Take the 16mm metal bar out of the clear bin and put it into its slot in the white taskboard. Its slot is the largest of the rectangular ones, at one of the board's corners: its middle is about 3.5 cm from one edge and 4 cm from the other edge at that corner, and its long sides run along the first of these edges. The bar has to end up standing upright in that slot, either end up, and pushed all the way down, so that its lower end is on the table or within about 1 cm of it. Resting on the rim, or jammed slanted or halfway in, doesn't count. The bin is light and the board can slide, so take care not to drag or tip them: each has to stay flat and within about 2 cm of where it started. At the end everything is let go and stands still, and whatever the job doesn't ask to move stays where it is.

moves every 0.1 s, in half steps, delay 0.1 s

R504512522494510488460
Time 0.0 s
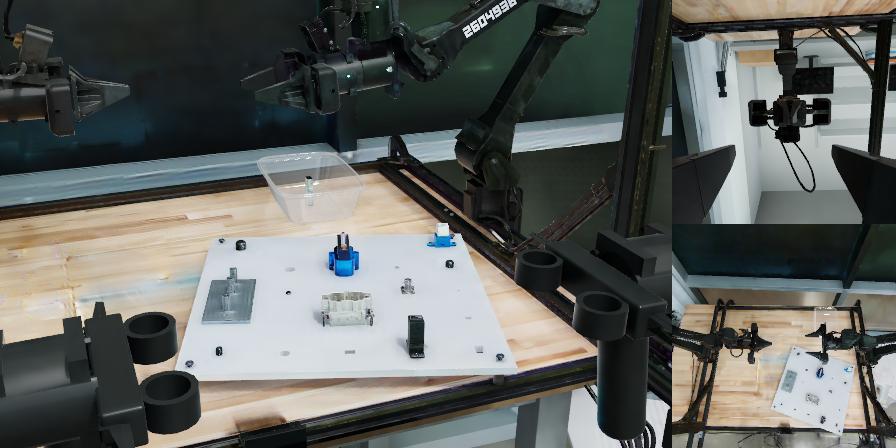C522 R467564523406510466533496406080

R508524543489520475460
R512532558487526471465
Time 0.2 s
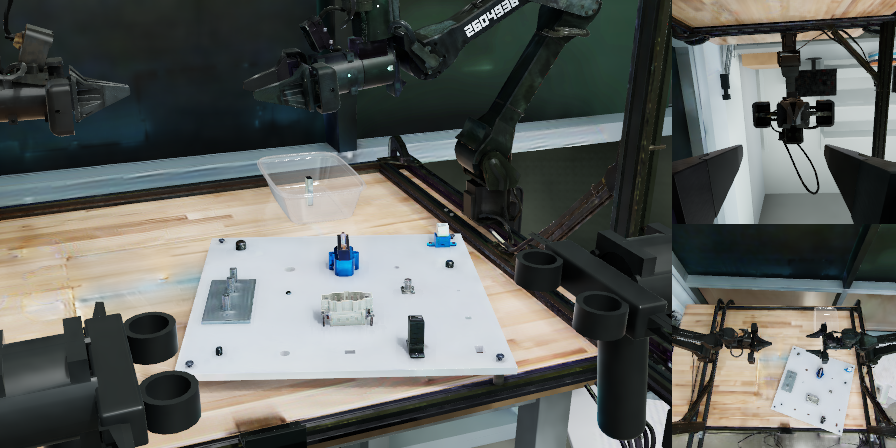C522 R468566525406514470529493405058

R513532561487526471485
R513532561487524471494
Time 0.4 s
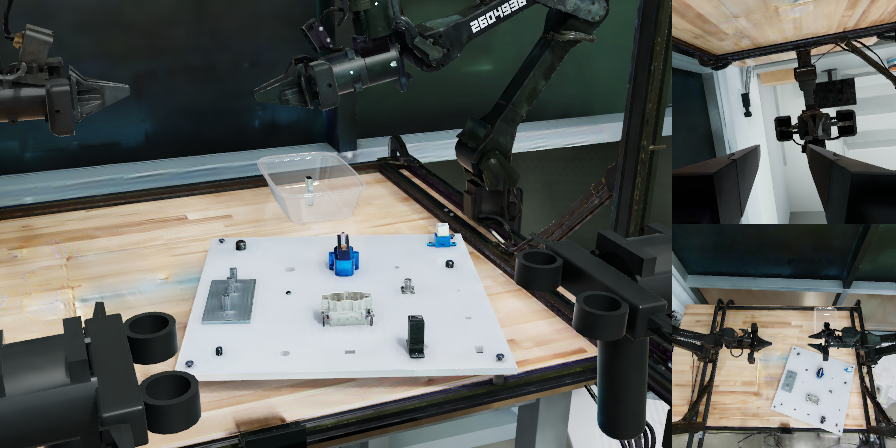C522 R469569531405523478519486403036

R513532561486524468500
R514532562485524469500
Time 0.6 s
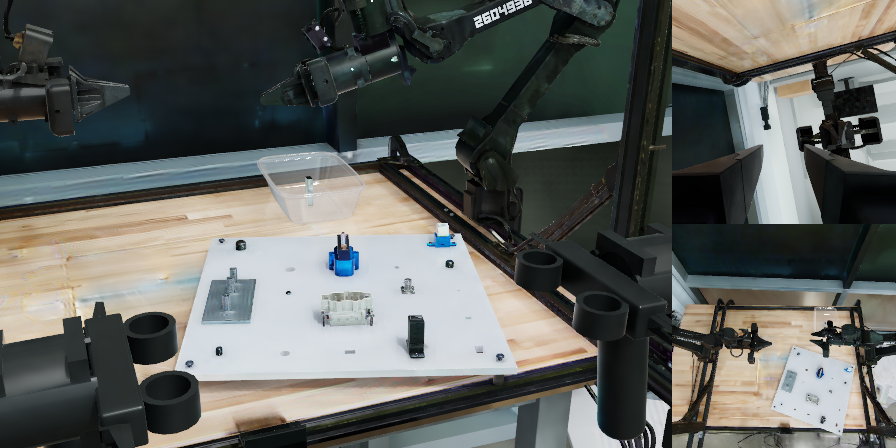C522 R470572538406532486508480402033

R514532562487524471500
R514532559487524471500
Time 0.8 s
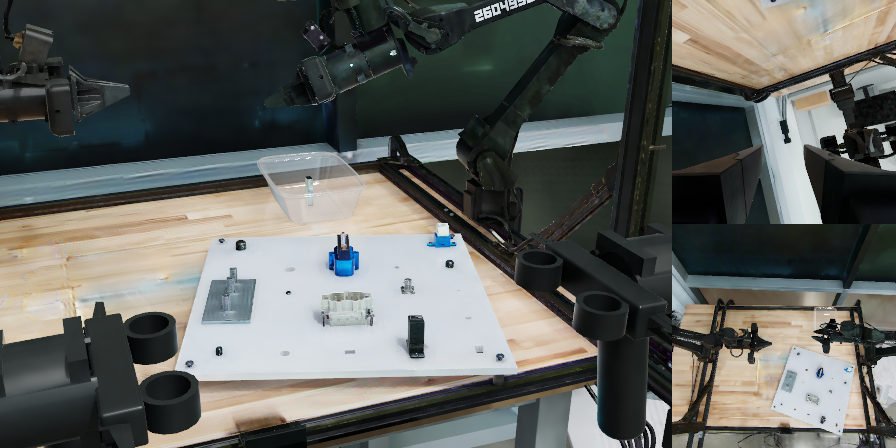C522 R472575544409542492497475403033

R514530559485526469500
R514534559485526469500
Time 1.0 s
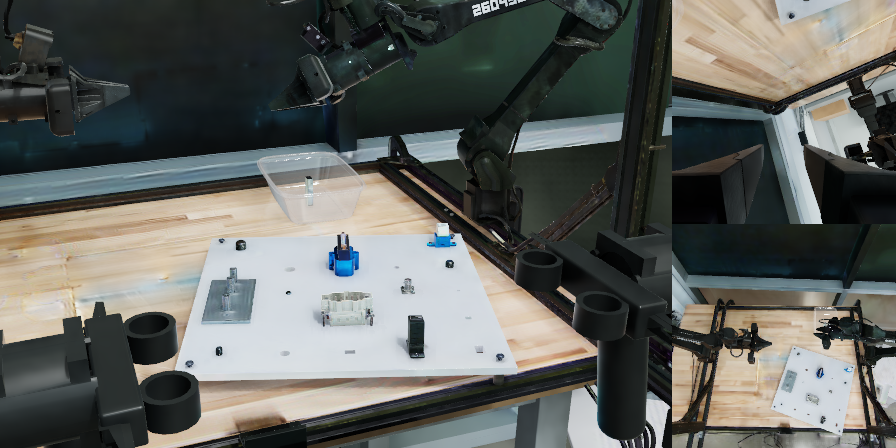C522 R473577550414550498486472405033

R514534559487524471500
R514534559487524471500
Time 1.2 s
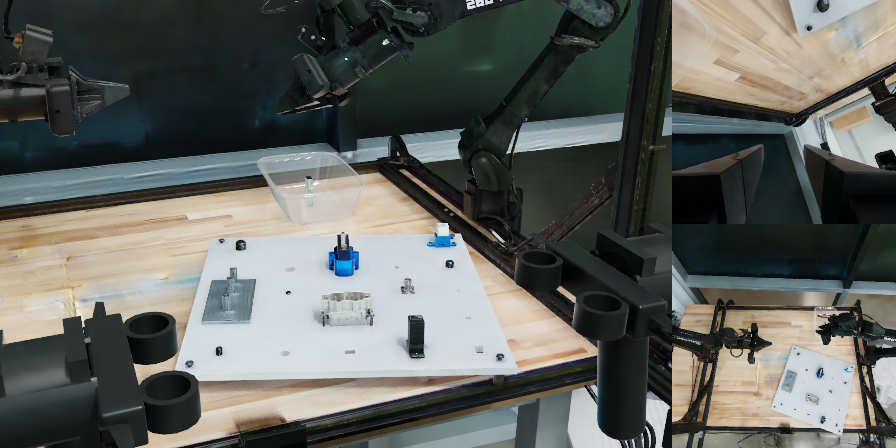C522 R475581556420559503474469409033

R515532558485524469500
R515534558485524469500
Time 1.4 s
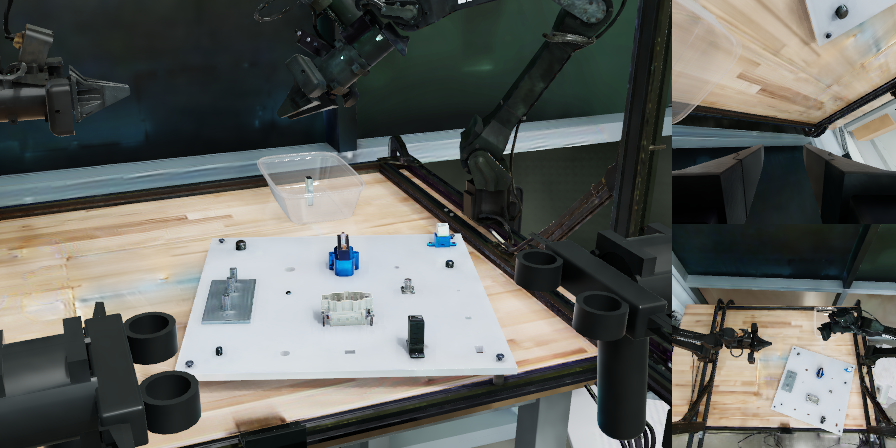C522 R476584562427568507463468413033

R513536557485524469500
R513538557487526471500
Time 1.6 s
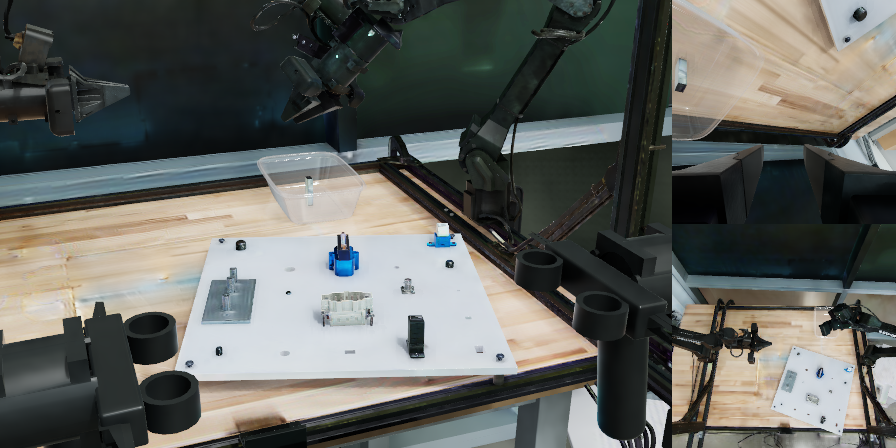C522 R477587568435575509452469418033

R515538555487526471500
R515538555487524471500
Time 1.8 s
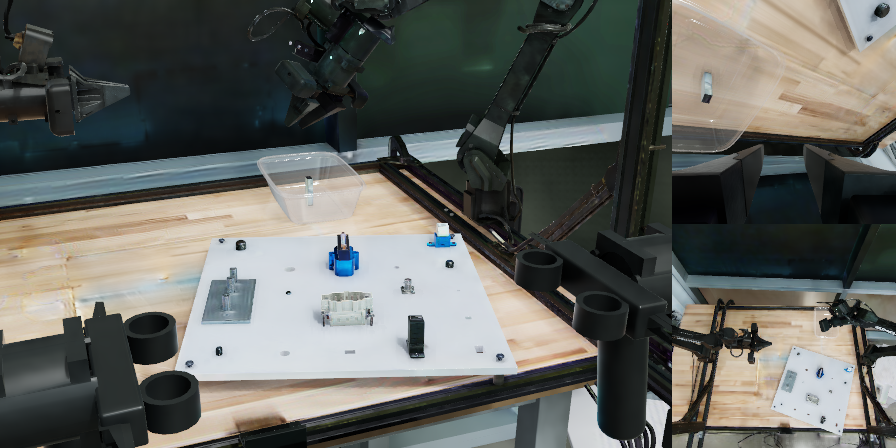C522 R479591574444582511442470424033

R514542552485524469500
R514544549485524469500
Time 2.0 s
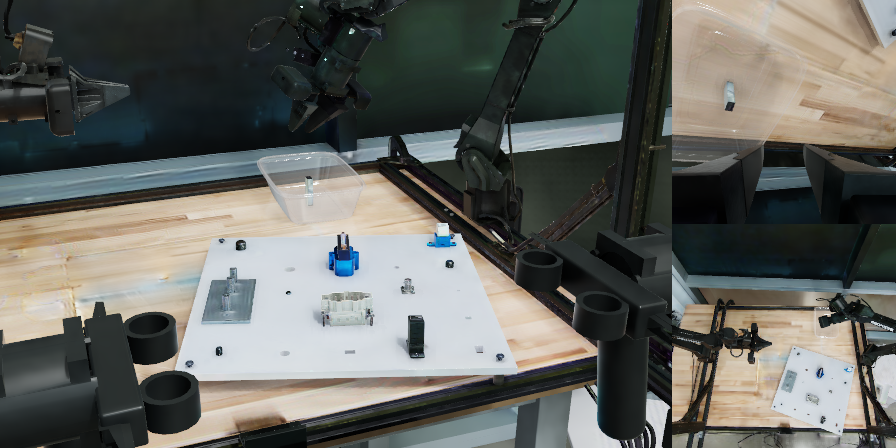C522 R480595579454588511433474431033

R514546549485526469500
R512548541487524471500
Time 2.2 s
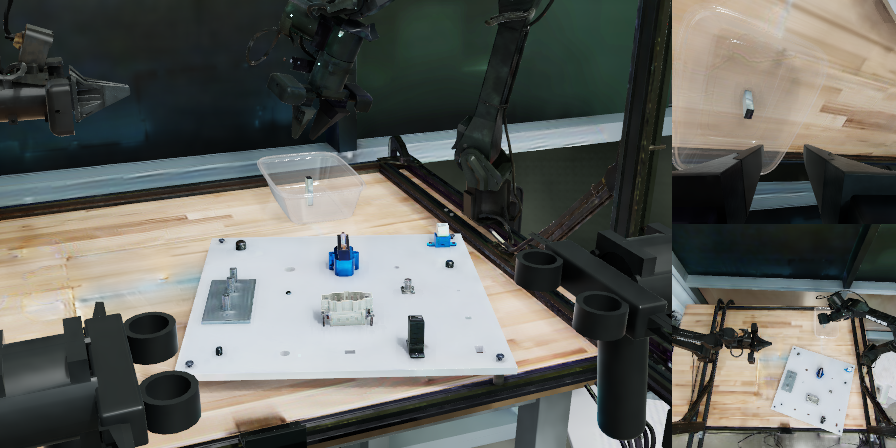C522 R481599584465593510425478438033

R508546533489520475500
R508536523491516481500
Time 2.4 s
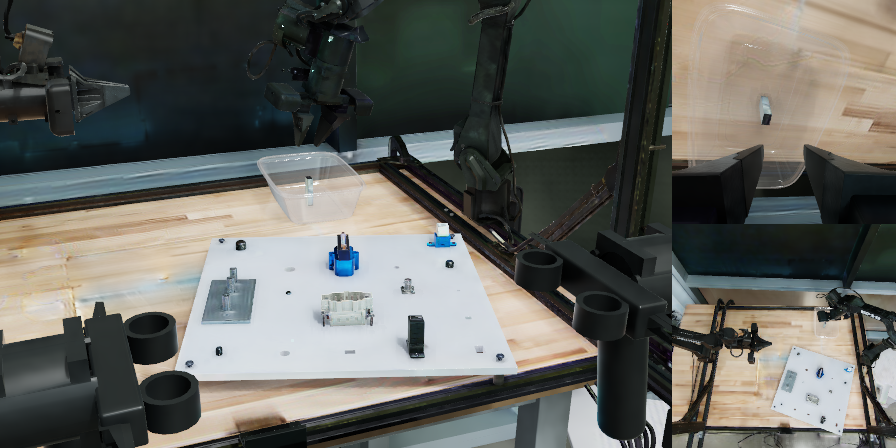C522 R482604588475596508418483445033

R506530516493514483500
R503526510493514483500
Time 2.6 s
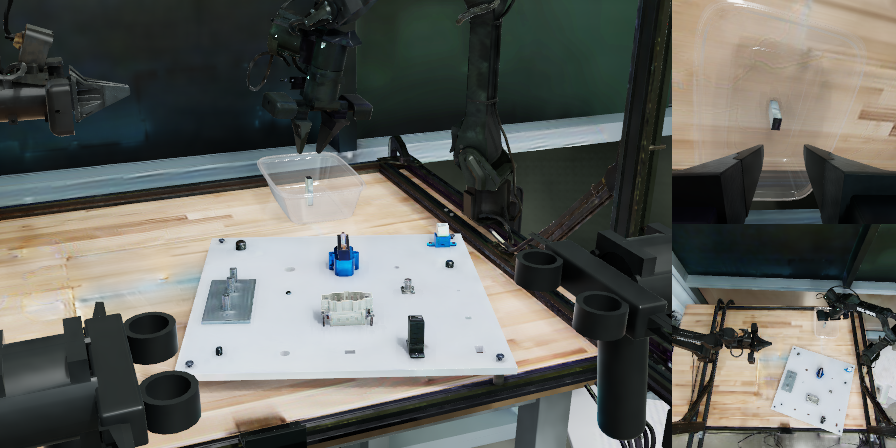C522 R483607590481598506414487450033

R504524508493512485500
R504518505495510489500
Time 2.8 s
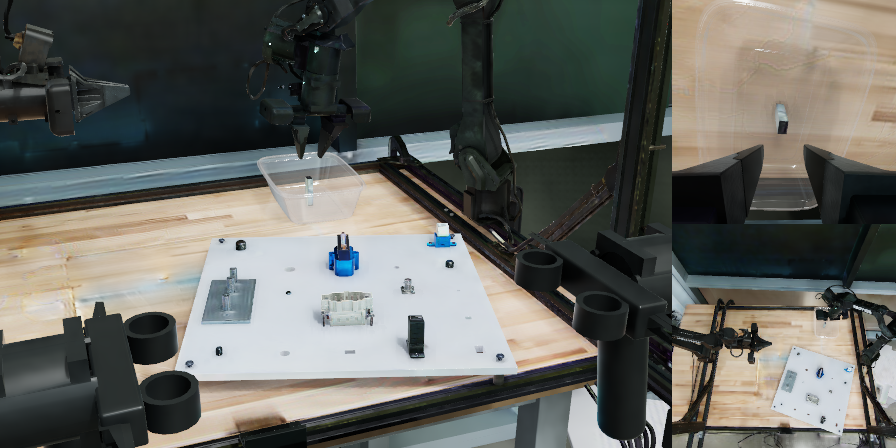C522 R483610591487599505411491455033

R502512504496506492500
R502510501496508492500
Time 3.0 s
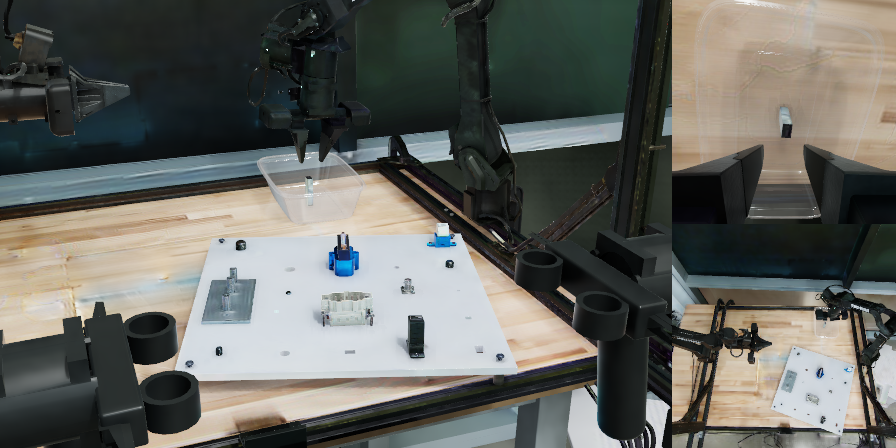C522 R484611592491600504410493457033

R502510501495510489500
R502512501495510486500
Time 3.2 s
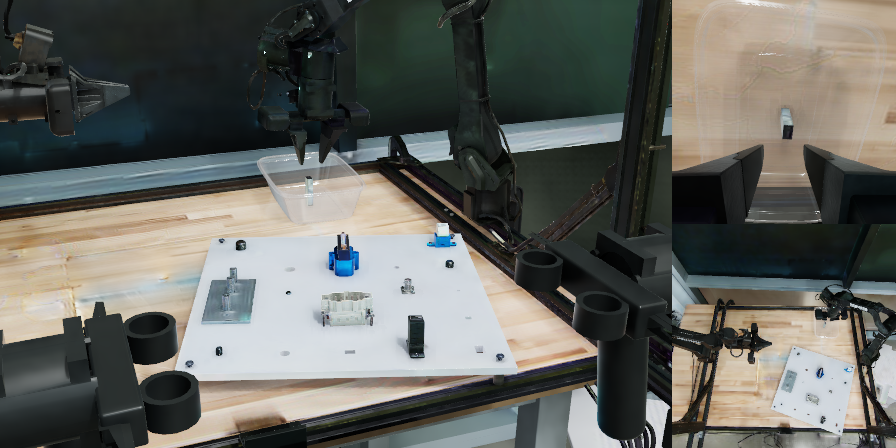C522 R484612592494600503409495459033

R502514501495510486500
R502514501494510488500
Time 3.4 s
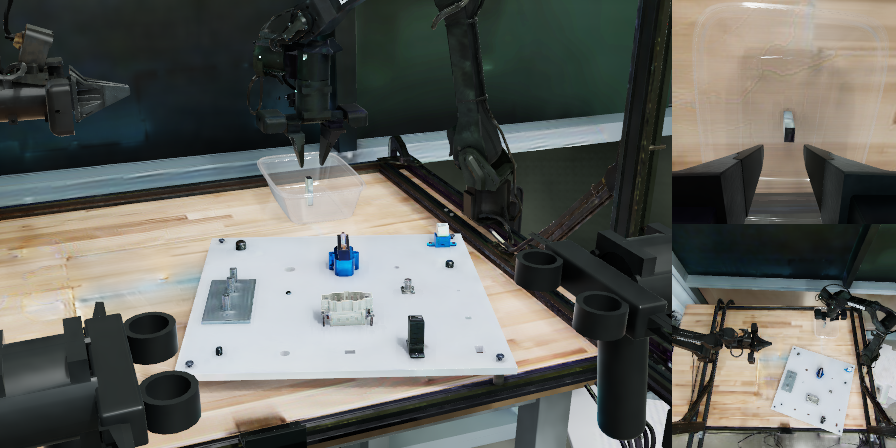C522 R484614592498600501407499463033

R502508501497506493500
hold
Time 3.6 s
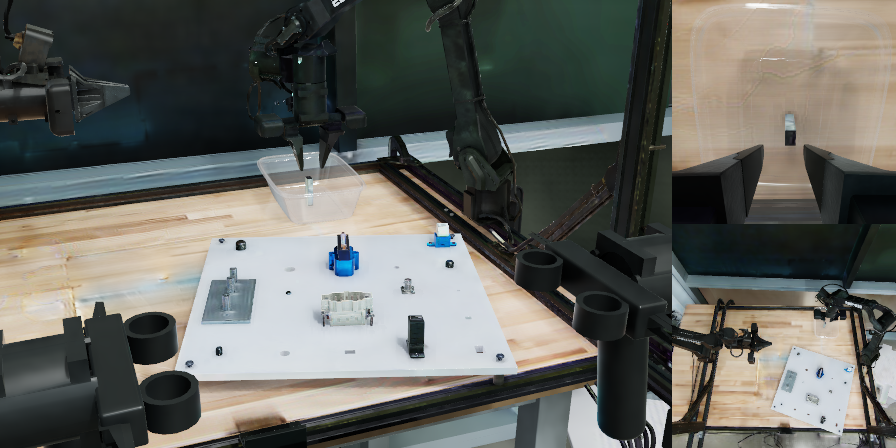C522 R484615592502600499406502466033

hold
hold
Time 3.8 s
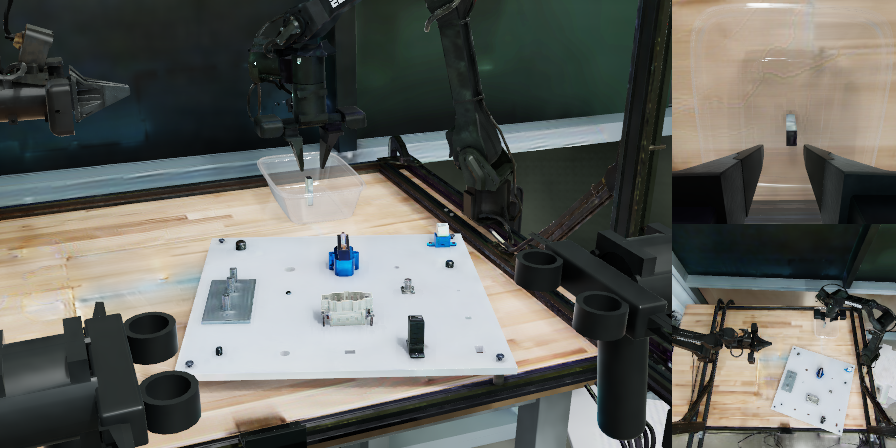C522 R484615592503600499406502466033

hold
R496506495
R489510492
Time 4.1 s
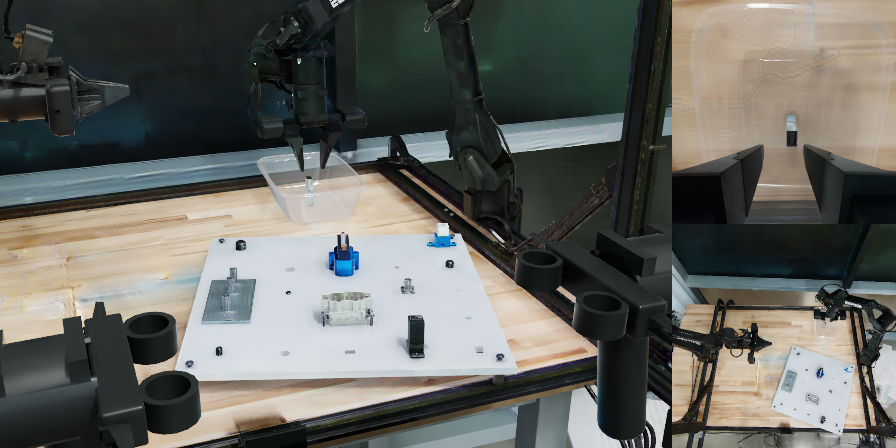C522 R484615592503600499406502466033

R490518493
R497522498
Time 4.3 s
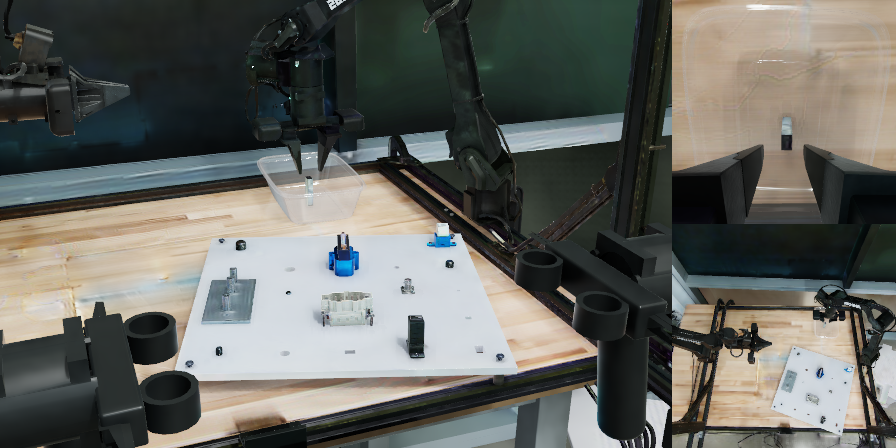C522 R483616591503600500406502466033

R498516499
R500514500
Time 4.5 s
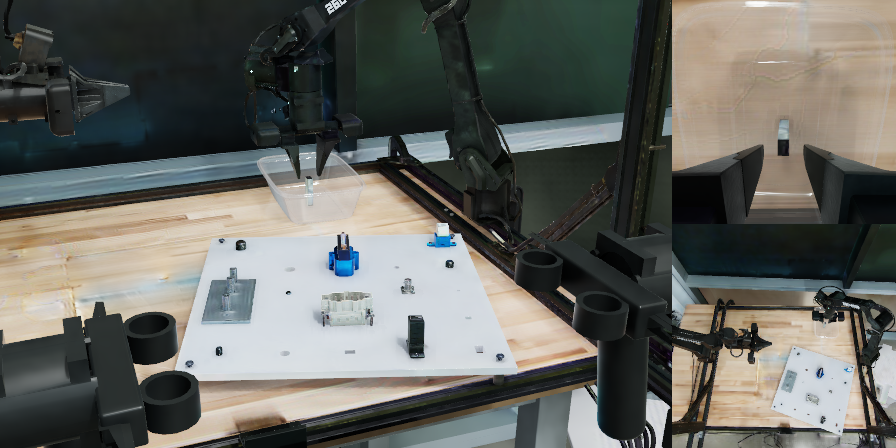C522 R482618591503600500406502466033

R500512500
R500512500
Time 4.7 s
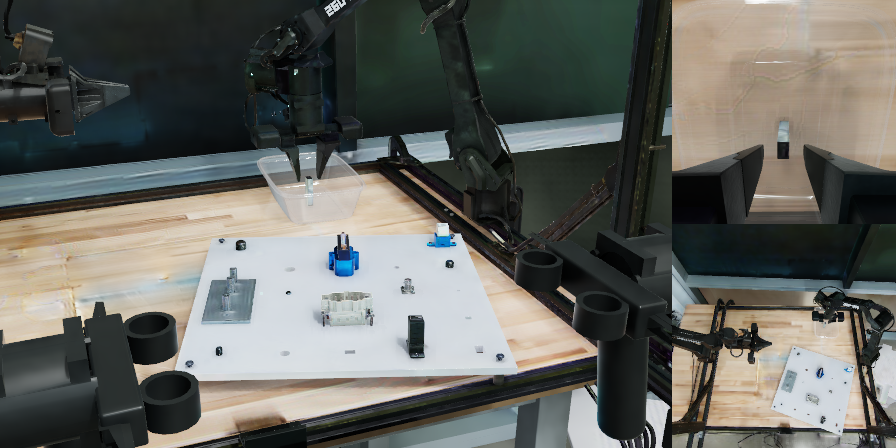C522 R482619591503600500406502466033

R501512498
R500512500
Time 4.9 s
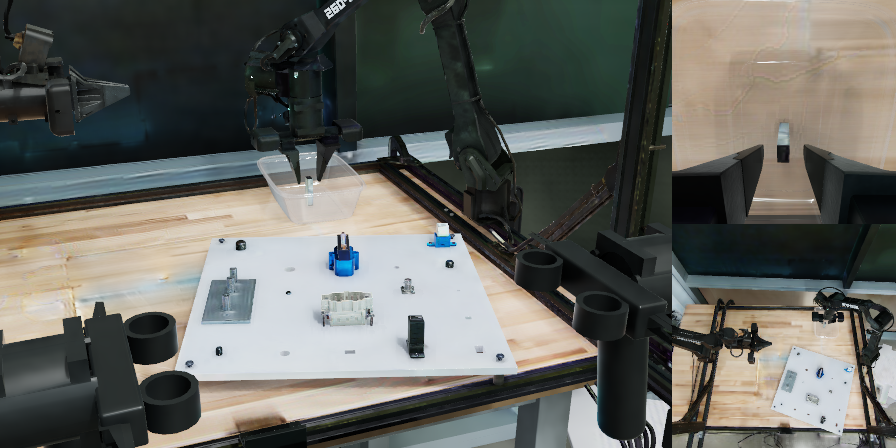C522 R483621591503600500406502466033

R500514500
R500508500
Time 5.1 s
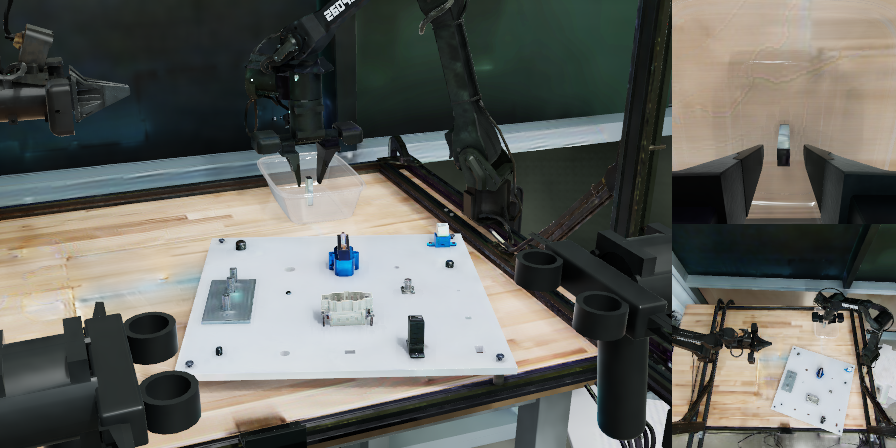C522 R483622591503600500406502466033

R500502500498500499468
R500500500498500499468
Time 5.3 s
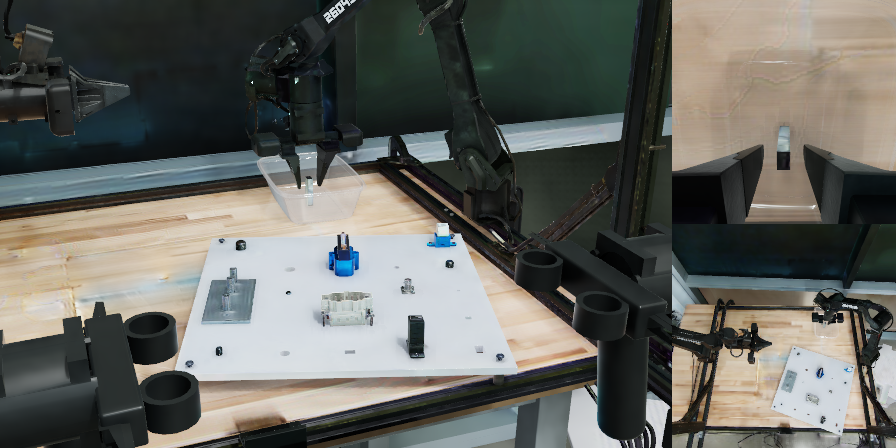C522 R483623591503600500406502466026

R498500499500500500481
R501502498500500500491
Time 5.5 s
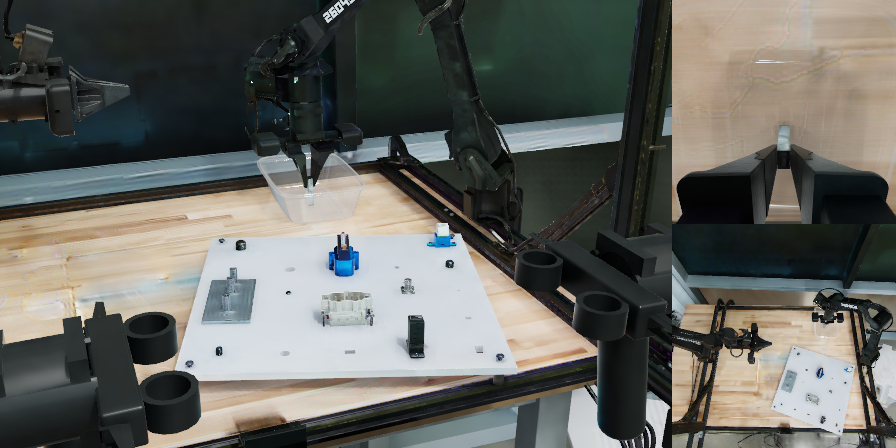C522 R483622591503600499406503466010

R501502498500500500491
R500500500500500500491
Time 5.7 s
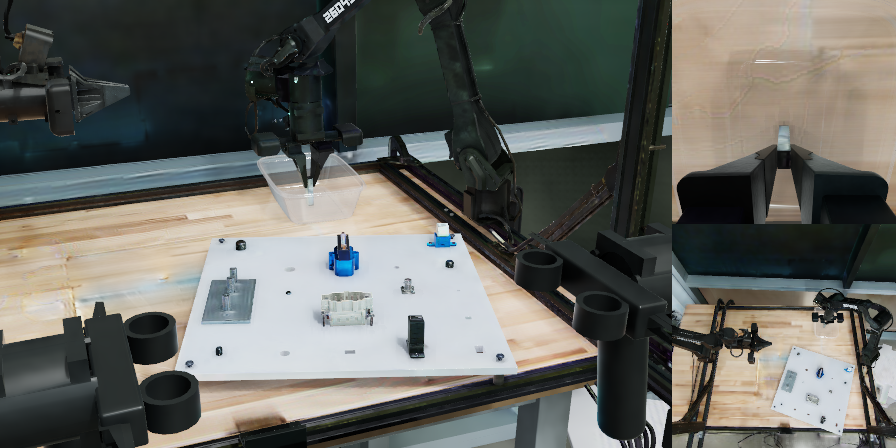C522 R483622591503600499406503466010

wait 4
R500478500
R500456500
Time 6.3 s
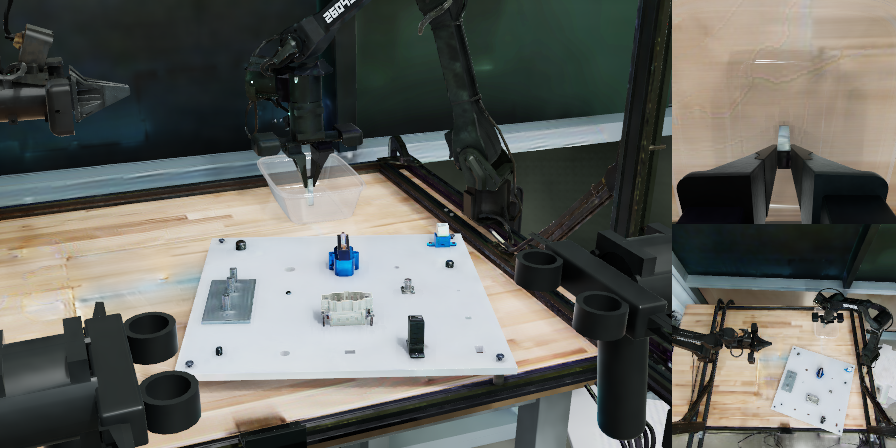C522 R482622591503600499406502466010

R503430490
R508416479
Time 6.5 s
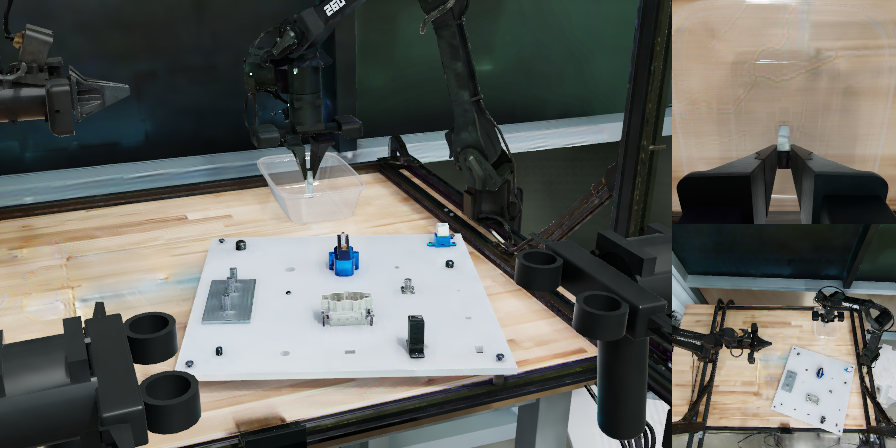C522 R483617591503600499406503466010

R520422448498502503491
R532436425496506505491
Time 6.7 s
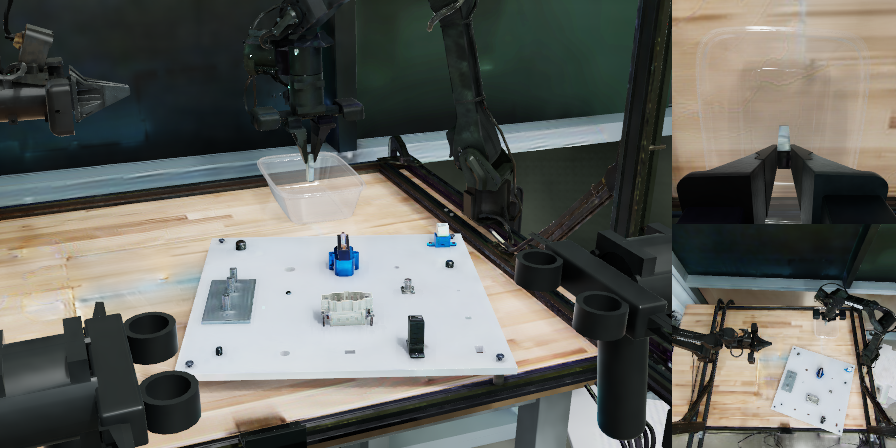C522 R484609588503600499406503466010

R535460421496506505491
R531476429498504503491
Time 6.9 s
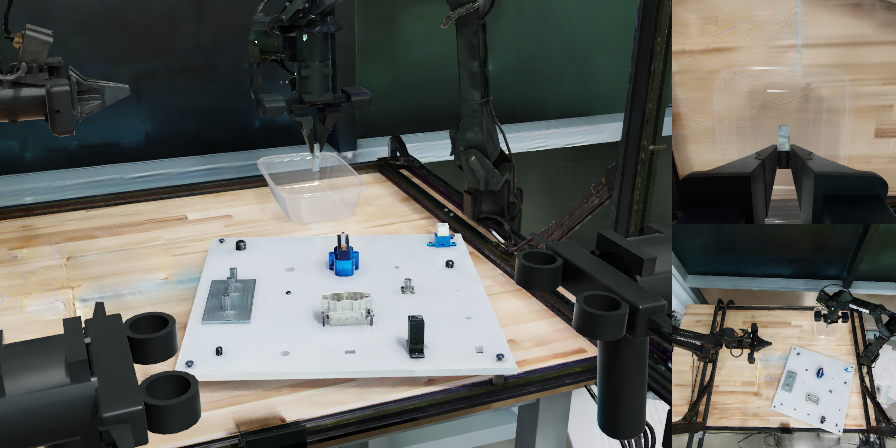C522 R487603580501600498405501468010

R528482434498504503491
R516490460
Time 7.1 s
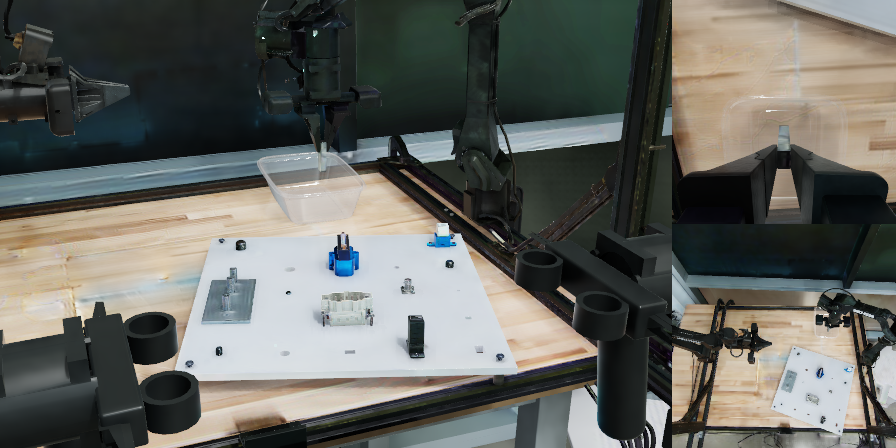C522 R490601573500600498405500469010

R518492458497504500491
R524494446497504500491
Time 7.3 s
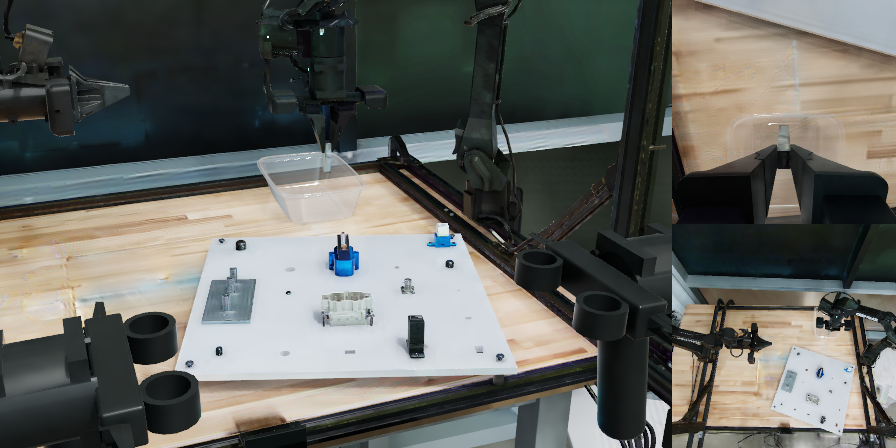C522 R492600569500600497404499471010

R530492431498504503491
R519496460
